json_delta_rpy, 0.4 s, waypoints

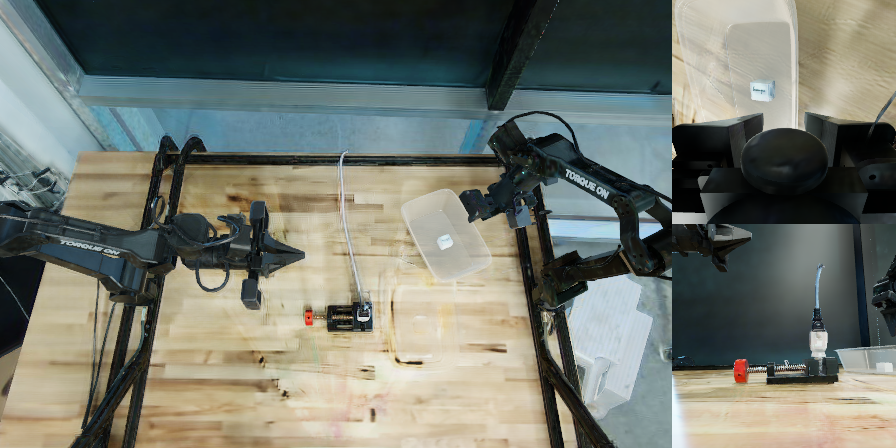R 156 -165 98, 35 14 -93, -86 -34 -37, 38. Camera 472 299 1040, 1 -42 -91, -100 -2 0

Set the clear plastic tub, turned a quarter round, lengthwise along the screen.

{"arm": {"position": {"x": -5.4, "y": -4.8, "z": -6.8}, "rotation": {"roll": 0.7, "pitch": -0.1, "yaw": -2.2}}}
